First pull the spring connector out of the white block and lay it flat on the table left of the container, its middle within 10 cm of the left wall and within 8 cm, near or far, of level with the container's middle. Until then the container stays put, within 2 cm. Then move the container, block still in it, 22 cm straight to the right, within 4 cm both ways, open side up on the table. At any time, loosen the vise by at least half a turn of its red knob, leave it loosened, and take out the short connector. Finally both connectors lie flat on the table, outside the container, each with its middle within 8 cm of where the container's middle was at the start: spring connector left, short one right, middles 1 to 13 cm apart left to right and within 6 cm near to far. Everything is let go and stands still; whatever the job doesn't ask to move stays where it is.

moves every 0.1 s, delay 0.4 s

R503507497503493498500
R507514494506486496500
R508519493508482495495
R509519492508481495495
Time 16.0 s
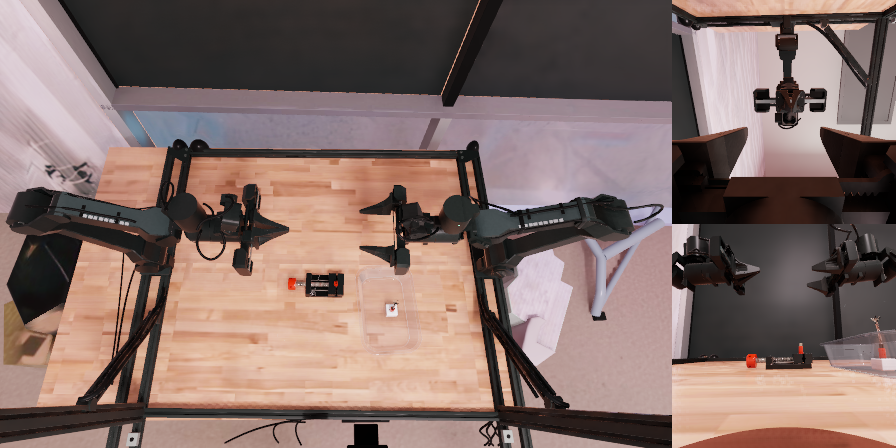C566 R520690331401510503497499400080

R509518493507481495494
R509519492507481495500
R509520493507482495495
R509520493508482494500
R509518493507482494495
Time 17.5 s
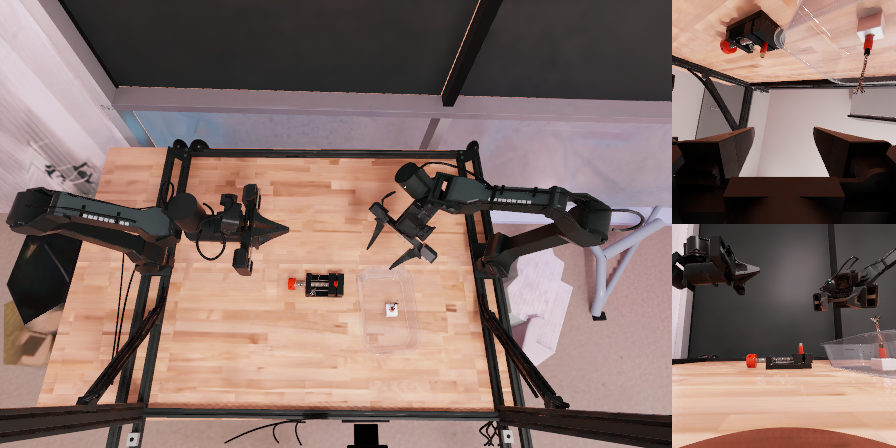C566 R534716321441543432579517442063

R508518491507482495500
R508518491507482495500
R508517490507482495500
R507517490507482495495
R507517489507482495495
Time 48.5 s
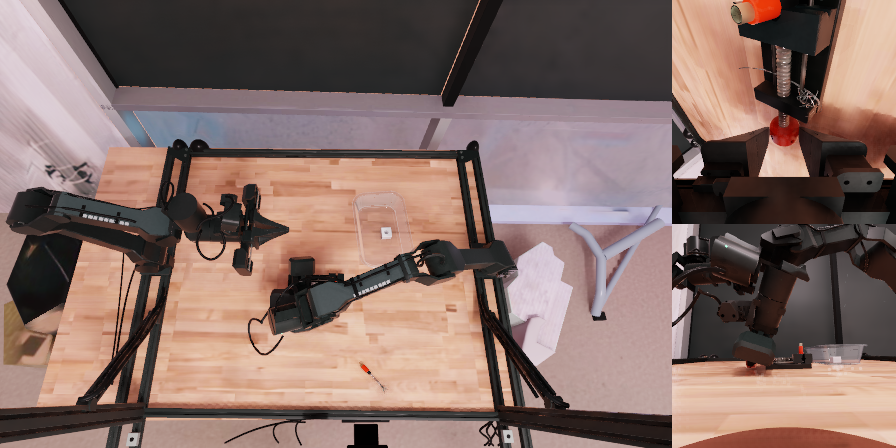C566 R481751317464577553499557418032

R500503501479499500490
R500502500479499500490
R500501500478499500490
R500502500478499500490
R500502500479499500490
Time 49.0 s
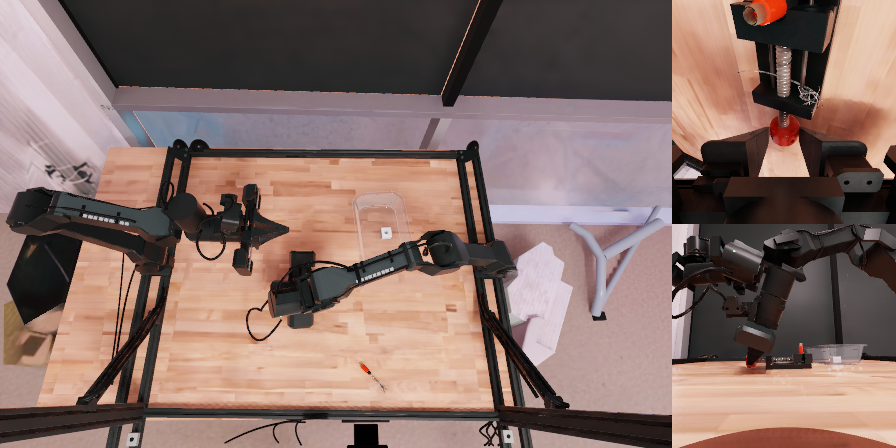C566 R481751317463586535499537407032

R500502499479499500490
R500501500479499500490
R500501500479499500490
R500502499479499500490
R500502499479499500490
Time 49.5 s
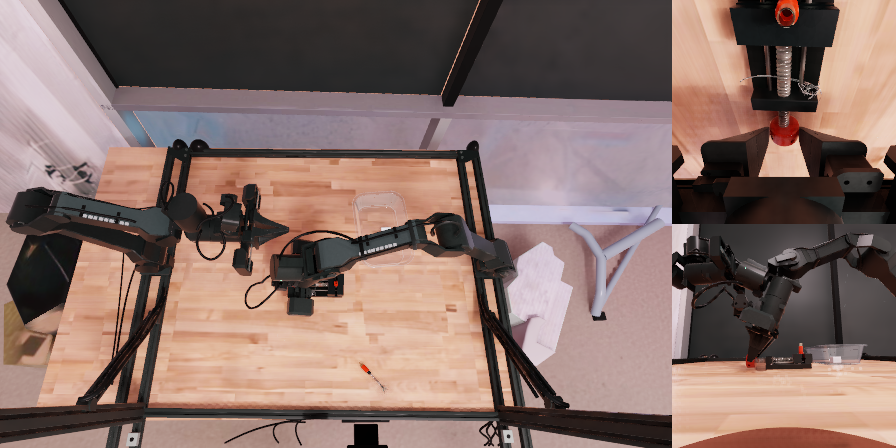C566 R481751317462593501498501400032

R500501500479499501490
R500501499478499501490
R500501498478499500490
R500501499496499500514
R500501500513500500507
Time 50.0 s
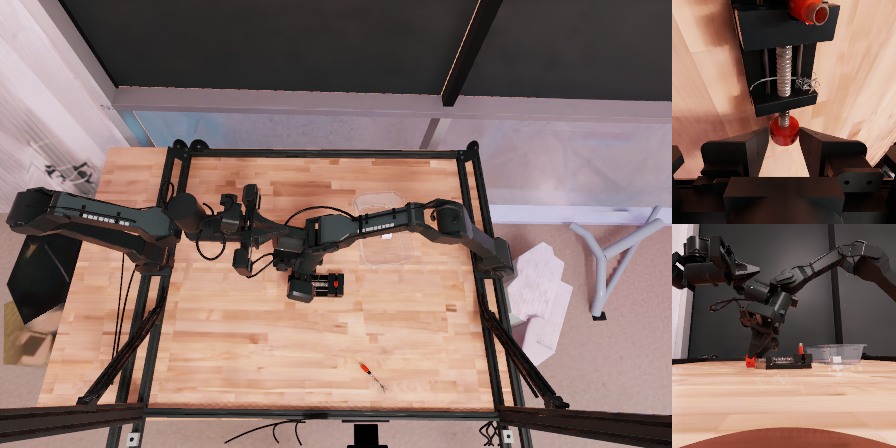C566 R481750317462587468498465406032

R500500499521500500505
R499500502521501500500
R499499503521502500500
R500501502522502499500
R500500503522501499500
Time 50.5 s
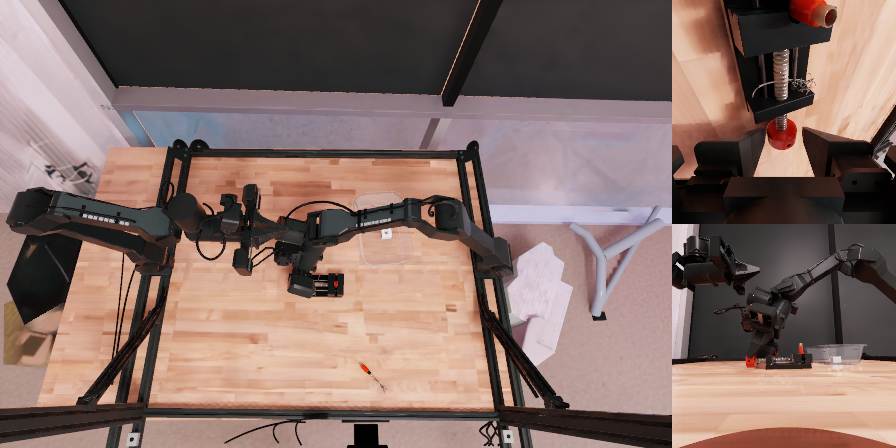C566 R481751315462585463499460408039

R500499502521501500500
R500500502521501500500
R500501502521501499500
R500501503522502499500
R500500503522501500500
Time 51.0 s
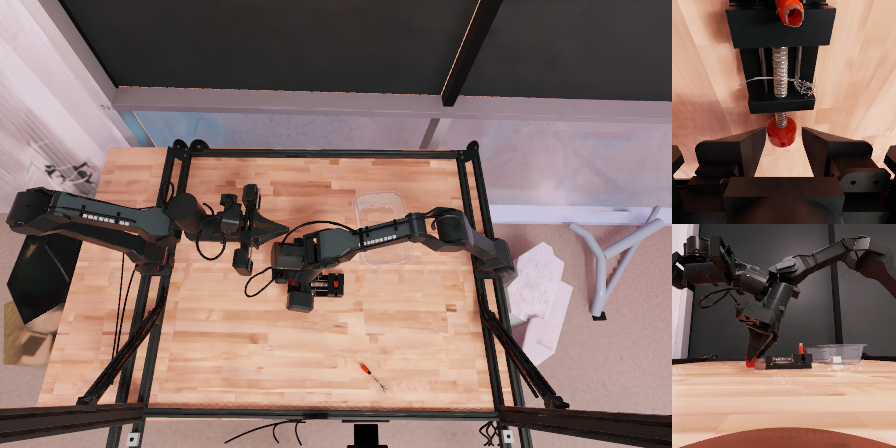C566 R481751316462593497499496400039

R500500503522501500500
R500500502521501499500
R500500502521501499500
R500499502521501499500
R500500502513501500473
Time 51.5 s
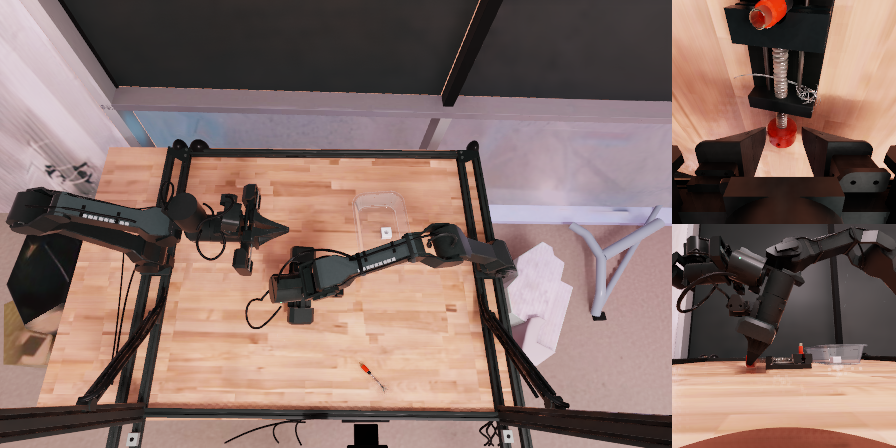C566 R481751317463587531498533406039

R500500501505500500473
R499500502500501500481
R499501502500501500481
R500501501500500500481
R500502501492500500490
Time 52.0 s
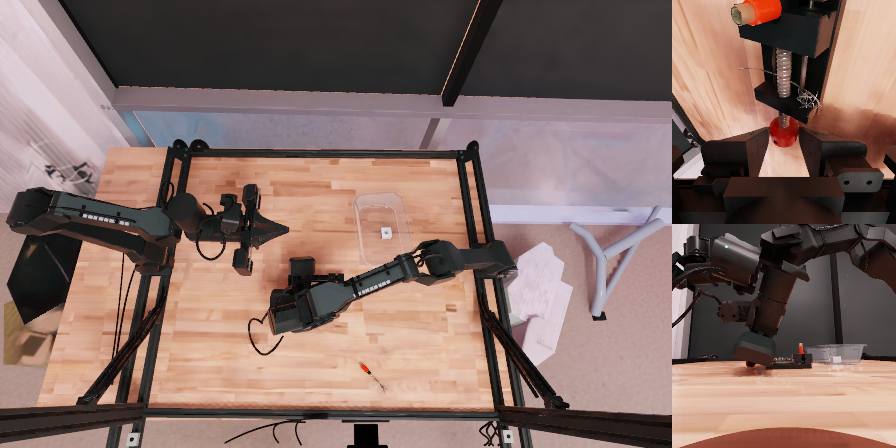C566 R481751317464577553499557418032

R499502502483500500490
R499501501478499500490
R500501500478499501490
R500502500479499501490
R500502500479499500490
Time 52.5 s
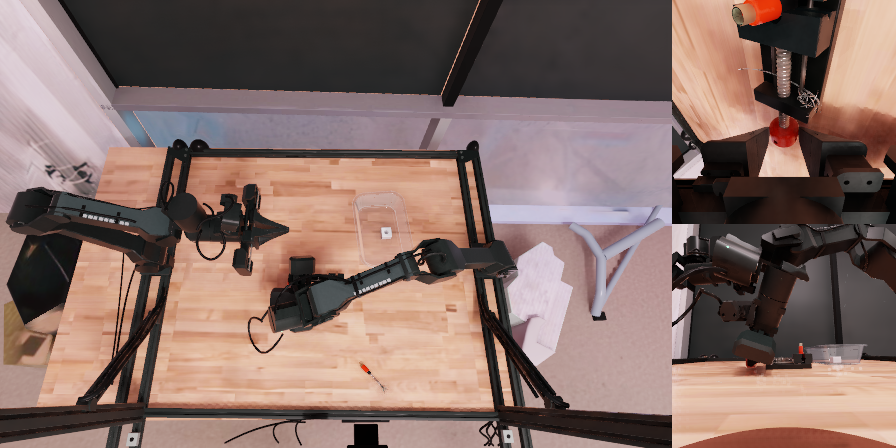C566 R481751317464582545499548412032

R500502500479499500490
R499501500479499500490
R500501499479499500490
R500501499479499500490
R500502499479499500490
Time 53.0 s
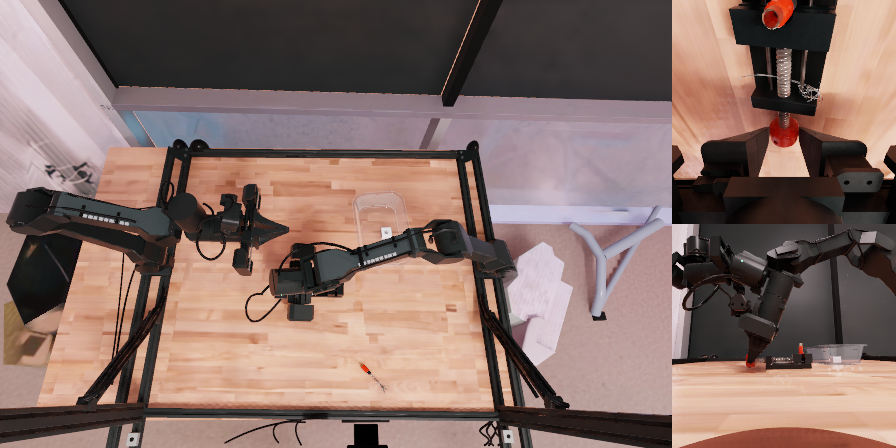C566 R481751317463592512498512401032

R500502500478499500490
R500501500478499501490
R500501499479499501490
R500500500479499500490
R500501499479498500490
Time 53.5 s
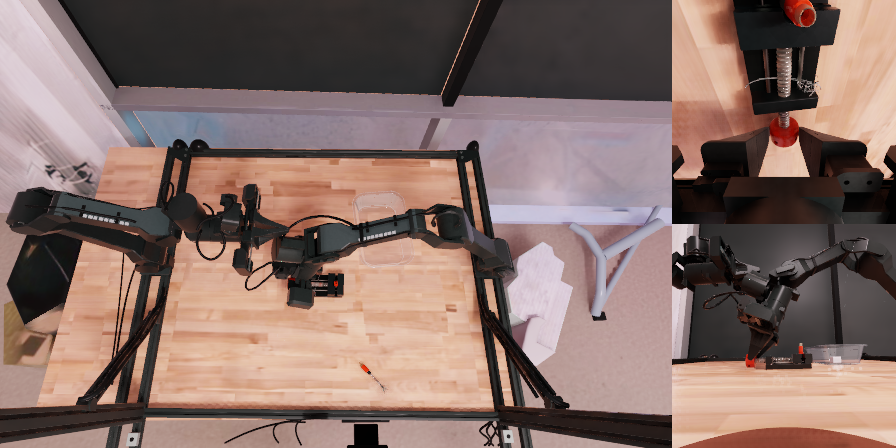C566 R481751317462591481498479402032

R500501500487499500490
R500501499496500500490
hold
hold
hold
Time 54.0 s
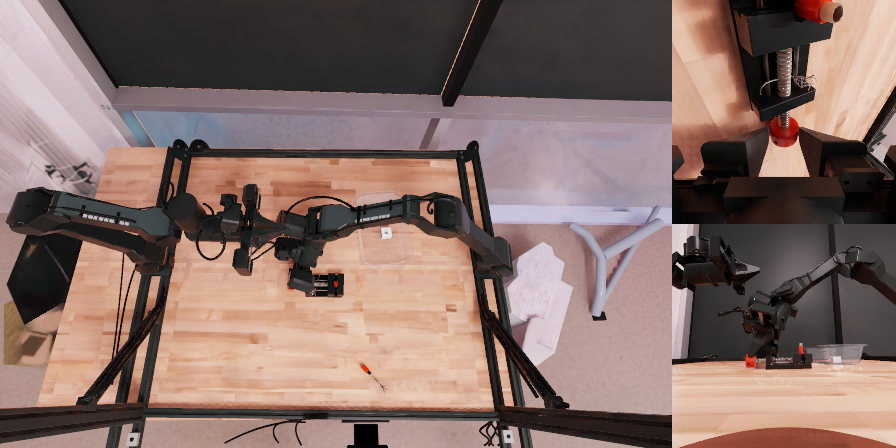C566 R481750317461578451498446416032

hold
R500501500500500500514
R500501499500499500508
R500500499500499500506
hold
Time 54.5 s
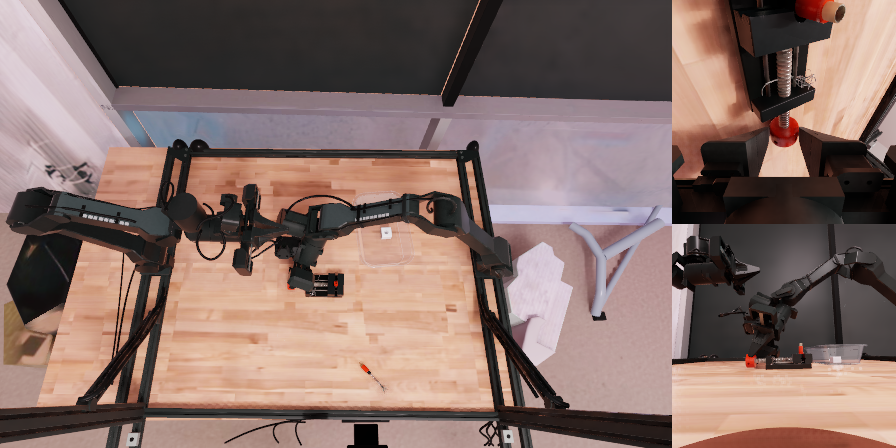C566 R481750317461577450498445417032

R500501502
hold
R505492505
R511483509
R512482509504506504500
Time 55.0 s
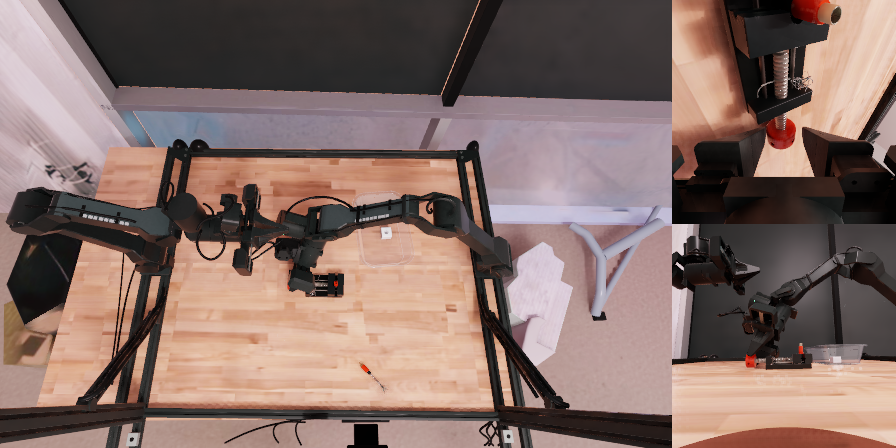C566 R481750316461577449499444417040

R510488505509511507500
R510491501512513508500
R510490500512513508500
R511491499512514509500
R511490499512514509500
R512491499512514509500
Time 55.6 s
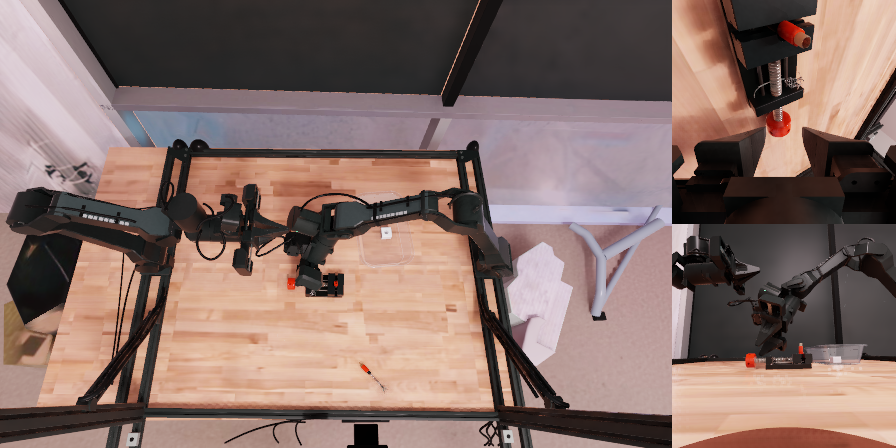C566 R486744318451578462494453412040

R512491499512514509500
R513493500512515508500
R514494500512514508500
R514496501512514509500
R515497500513514509500
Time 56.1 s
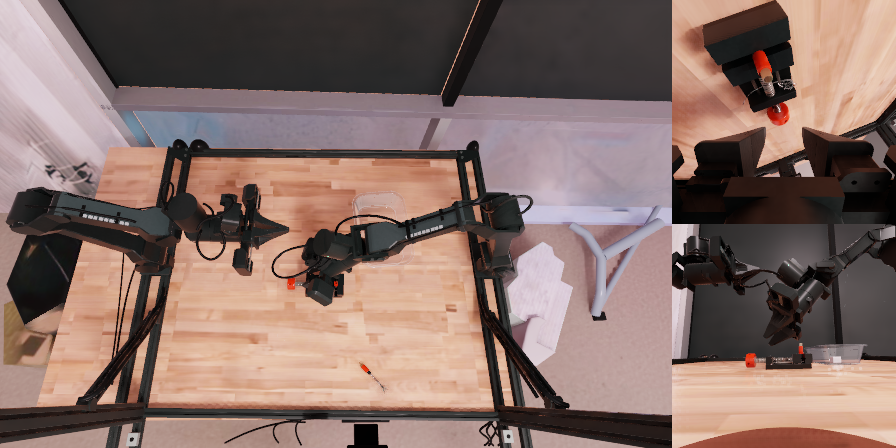C566 R491739316434574492480471406040

R515499501513514509500
R516500501512514508500
R516502502512514509500
R517504502512514508500
R516505502512514508500
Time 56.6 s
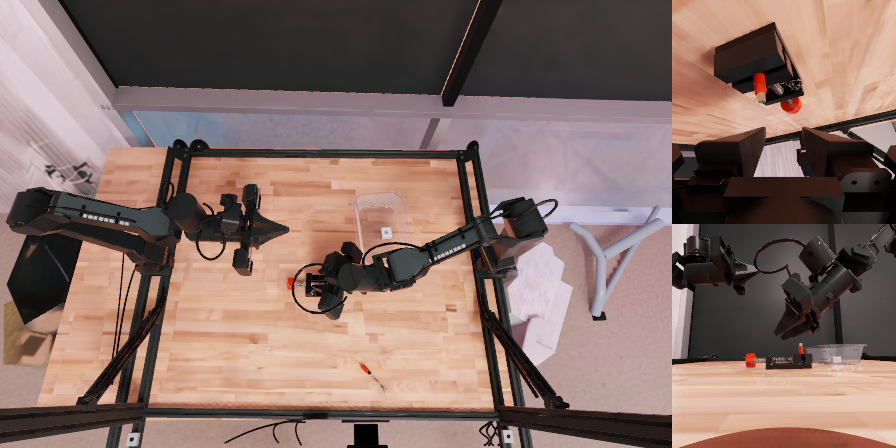C566 R498736316425561524461488408040

R514505502512514509500
R511514501508509506495
R508520501504505503495
R504520501501502500494
R501516501
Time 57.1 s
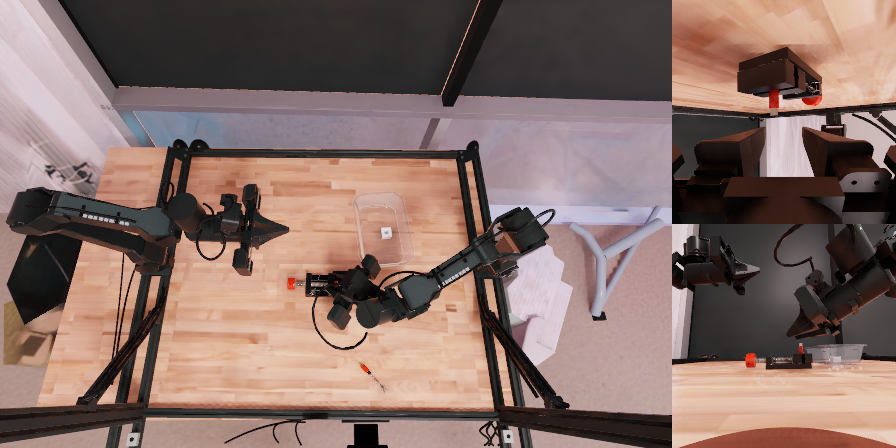C566 R506737316425541552443500418040

R500509501501500500465
R500503501501500500467
R500501501500500500479
R499501501500500499491
R499501500500500500491
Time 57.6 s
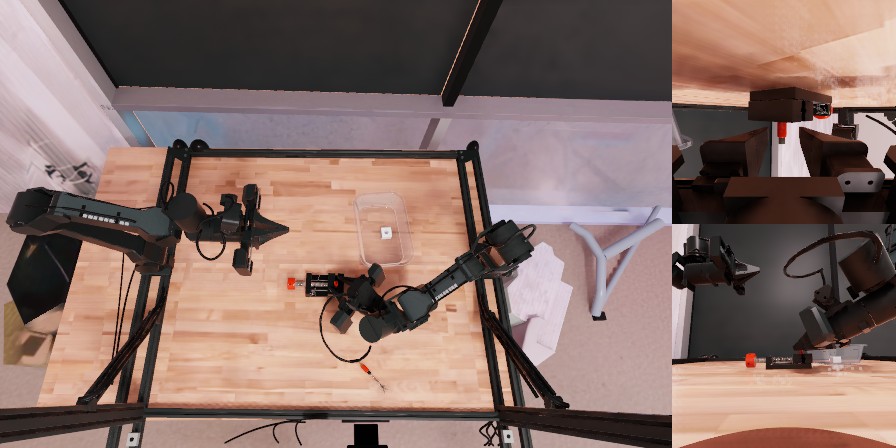C566 R508745316427537557439501421021

R499500500500500500491
R500492500
R500484500
R500478500
R500475501
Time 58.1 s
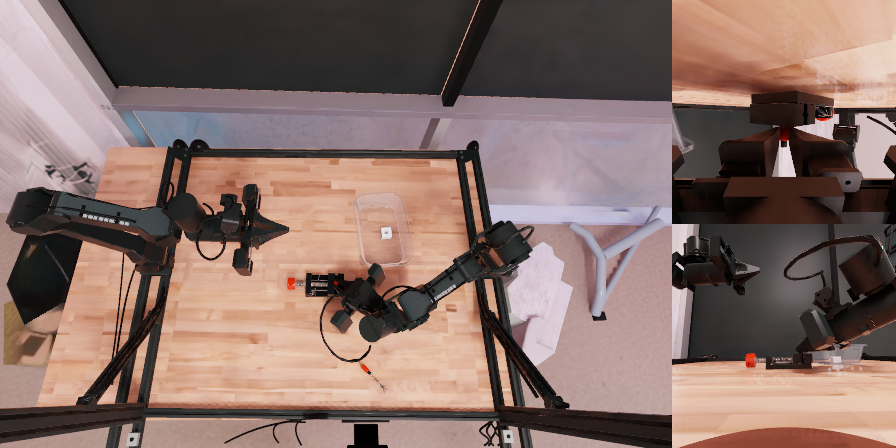C566 R508745317427537557439502421009

R499484500
R500495501
hold
hold
hold
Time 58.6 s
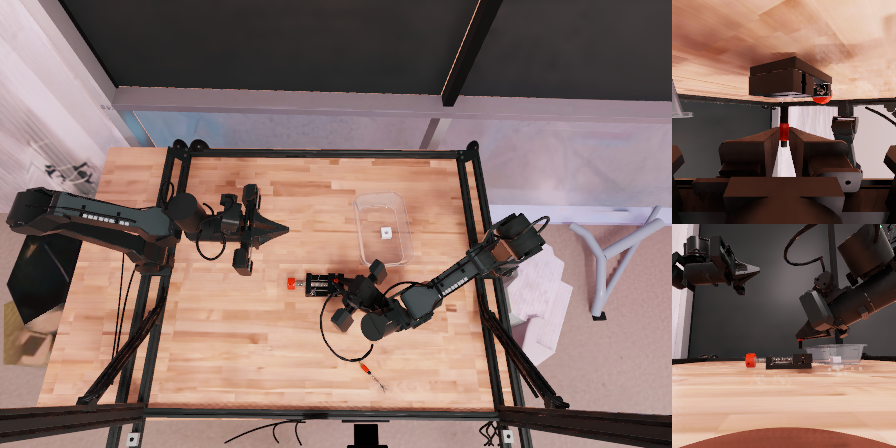C566 R508736316427537557439501421009

R499499502
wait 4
R507501498495500494491
R513501495490499487491
R517502493488499484491
R516501493488499484491
R516501494488500484491
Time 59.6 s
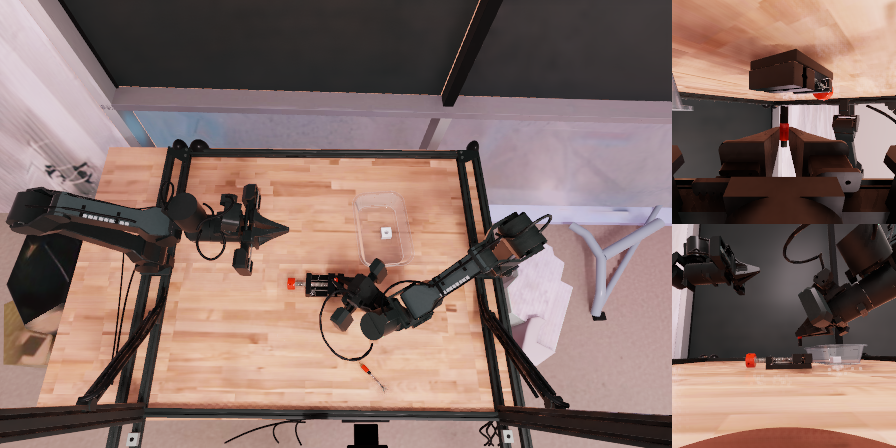C566 R508736316427538557439501421009

R516501493487500484491
R517502493488499484491
R517502493488499484491
R516502493488499485491
R515503493487500485491
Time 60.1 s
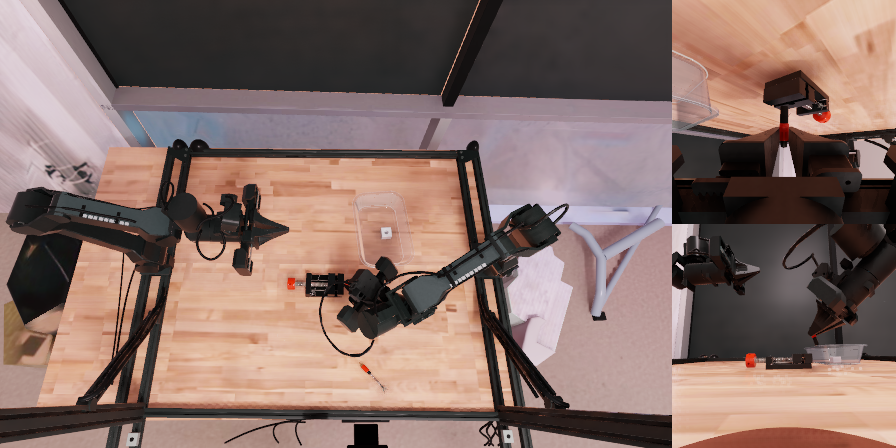C566 R517737313444569545439502421009

R516504493488500484491
R516504493488499484491
R515506494488499484491
R514506494487500484491
R512507494488499484491
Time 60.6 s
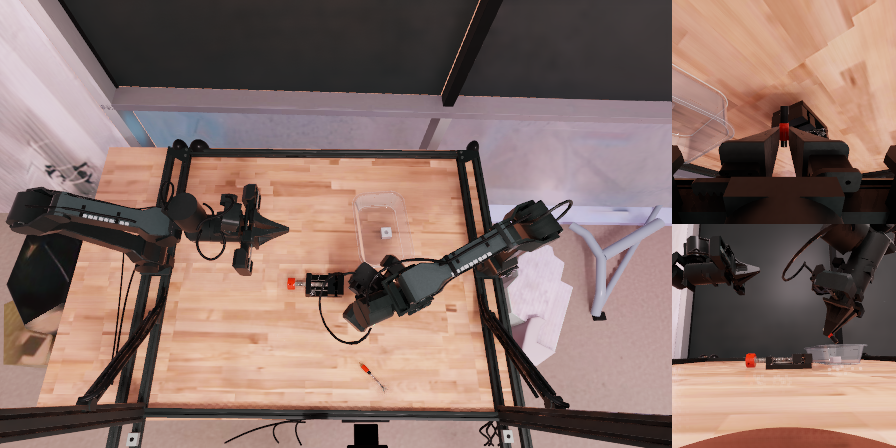C566 R525737310465590527439501420009

R512508494488499484491
R511512495488499484491
R510513495488500484491
R508514495488499484491
R508515496487499484491
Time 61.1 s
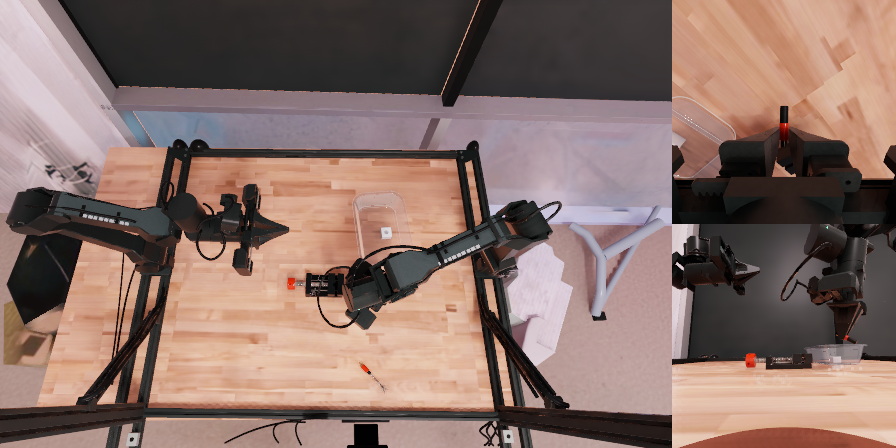C566 R532741307492599507440500420009

R506515496488499485491
R505514496490500486491
R503509497493500491491
R502508499497500496491
R501508500
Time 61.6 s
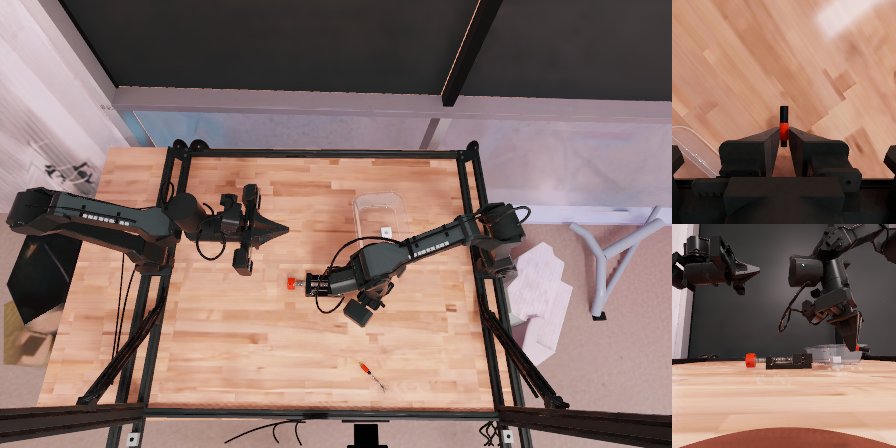C566 R536747305518597485439499420009

R501508500
R501507500
R500506499
R501507500
R500507499
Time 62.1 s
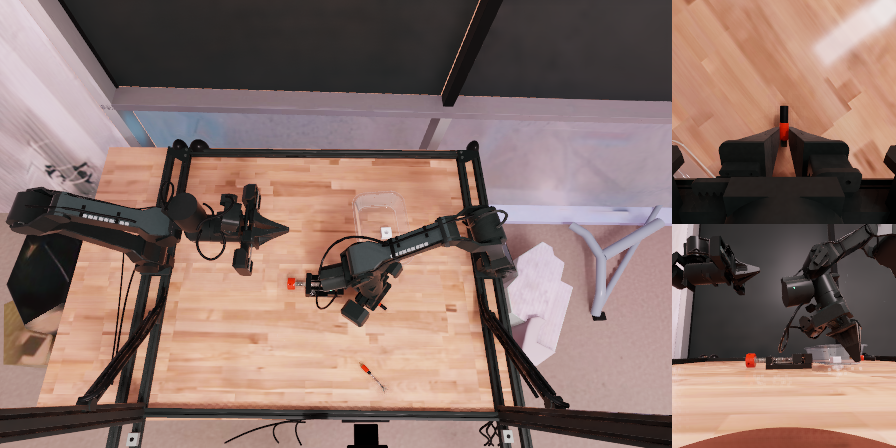C566 R537752304526595480440500420009

R501504500
hold
hold
hold
hold
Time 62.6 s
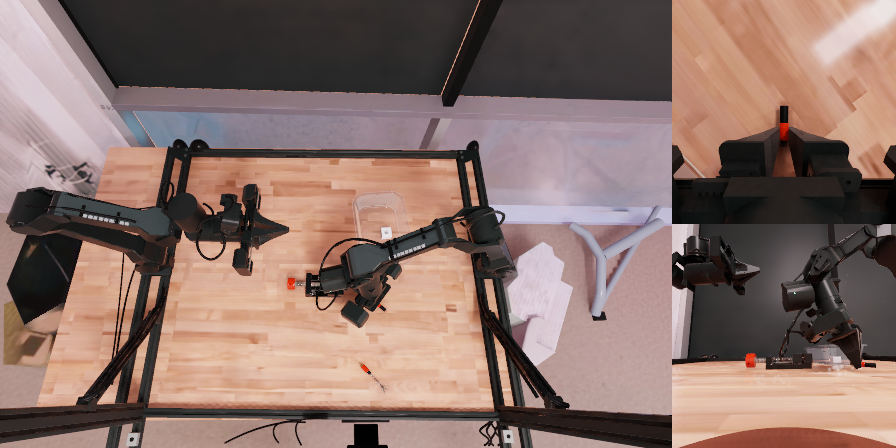C566 R537754304526595480440499420009

R499500500500500500514
R500500500500500500512
R499500500500500500510
hold
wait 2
R500488497500500501508
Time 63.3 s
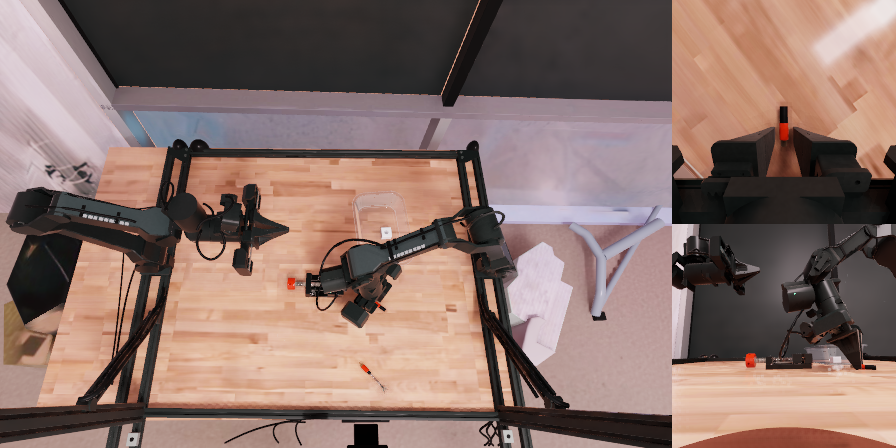C566 R537754304526594480440500420020

R500476496500501501508
R497471481503502504518
R494473468505503507514
R493484461506503507518
R491493464505503506511
R493499468504502504507
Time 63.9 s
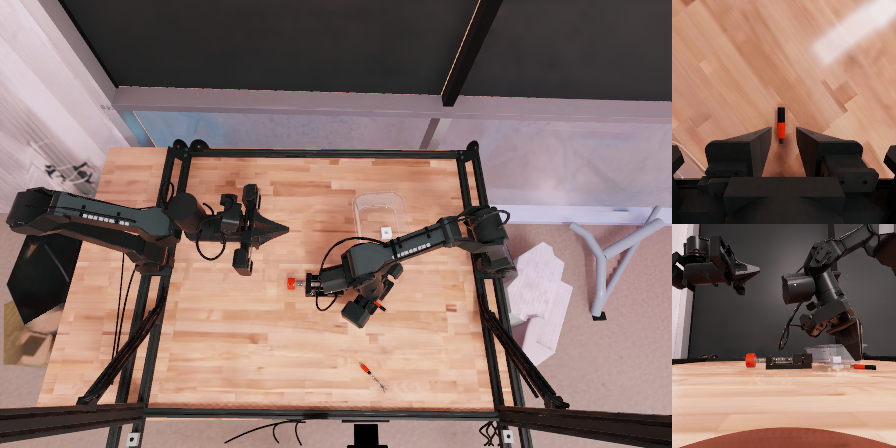C566 R537749302525595480439500420029

R493499468504502505512
R492498466504502505511
R492498468504503505507
R494500471503502505512
R494502475503502504511
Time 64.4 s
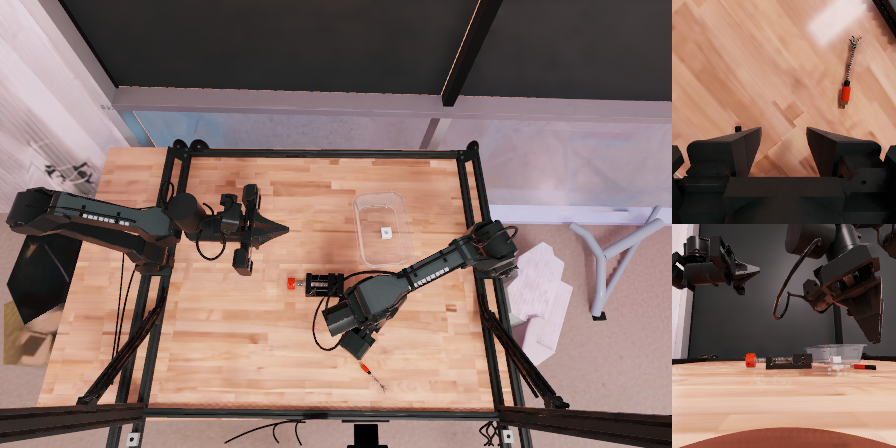C566 R533743284514598489436500423053

R495503478503502503507
R496502482503502503500
R497501487502502503500
R498504492502501502500
R498507496
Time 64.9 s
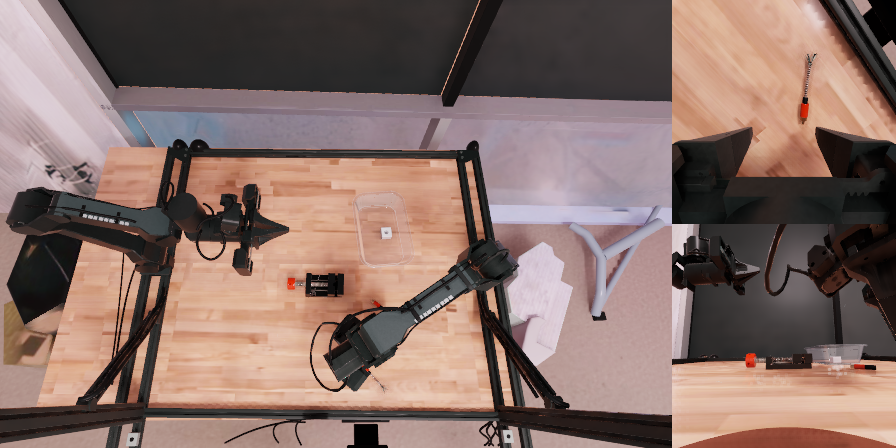C566 R530743270507600494434500425070

R498508497501501502500
R499506498
R500506498501500501500
R499505498501500501500
R500507499502501501500
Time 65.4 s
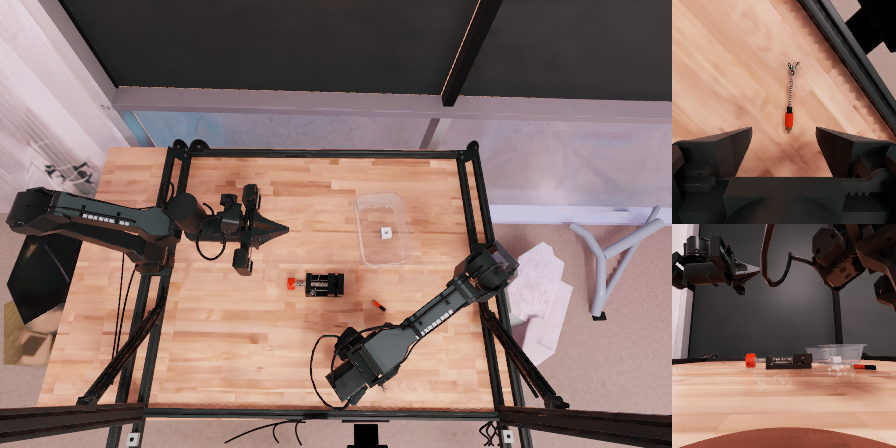C566 R528746265503600498433500426070

R500505499
R500502499
hold
hold
hold
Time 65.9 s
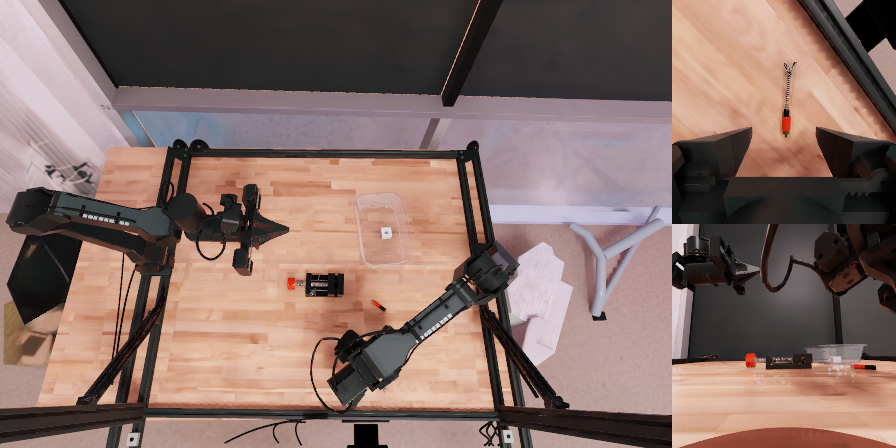C566 R528749264501600500432500427070

hold
R500509499
R500517498
R500515498
R500509500
R500507499
R500505500500500500460
R500502500500500500460
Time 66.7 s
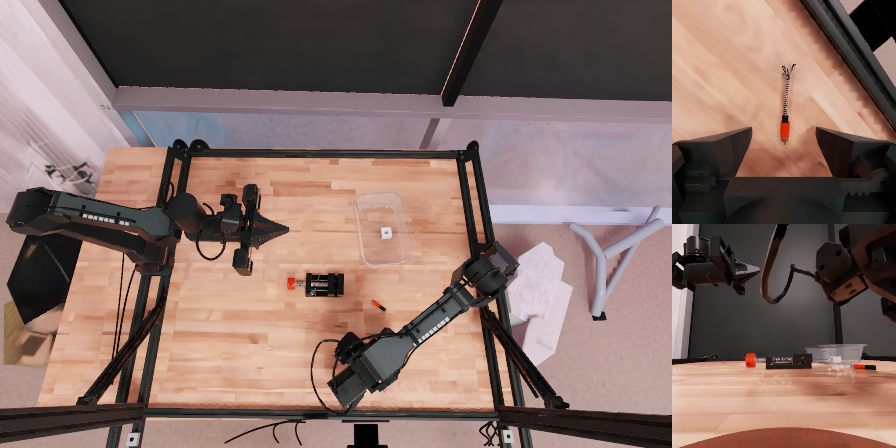C566 R528753264501600500432500427070

R500501501500500500460
R501501500500500500460
R501501500500500500472
R501500500500500500489
R500501501500500500491
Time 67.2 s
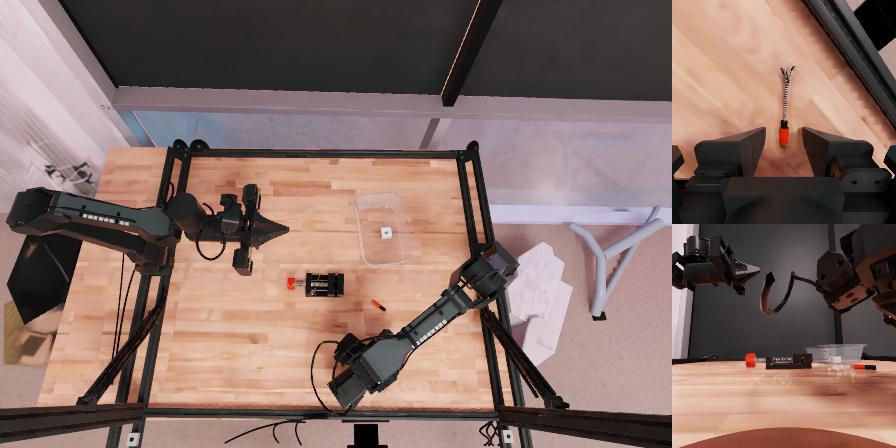C566 R528755264501600500432500427034

R501501500500500500491
R501501500500500500491
R501494500
R501487501
R500484500
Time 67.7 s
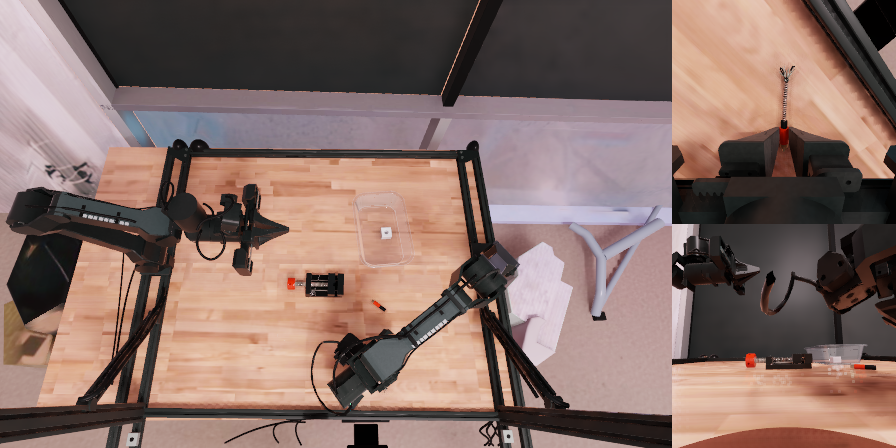C566 R528755264500600499432500427010

R500485500
R500491500
R500497500
hold
hold
